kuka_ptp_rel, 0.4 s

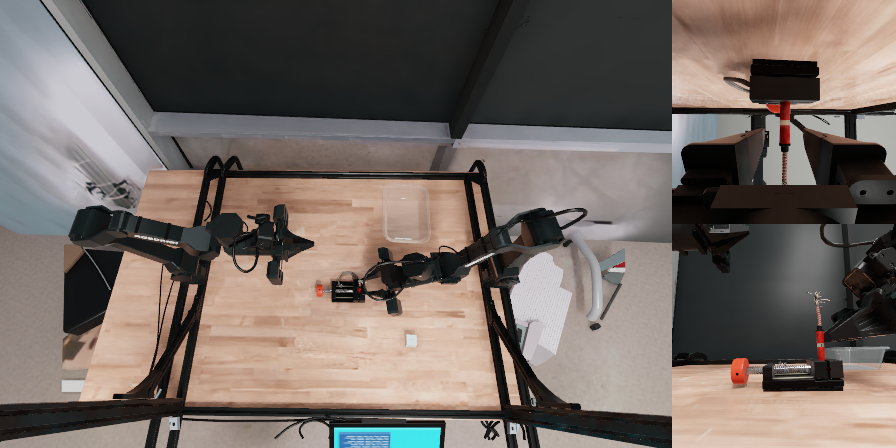R joints 7 97 24 47 0 1, 394 48 70, 90 10 -43, -11 99 0, 36. Camera 473 324 1046, 1 -44 -90, -100 -2 0

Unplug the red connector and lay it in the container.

PTP_REL {A1 -0.24, A2 2.29, A3 2.44, A4 -0.36, A5 -0.58, A6 0.05}
GRIP(0.0)
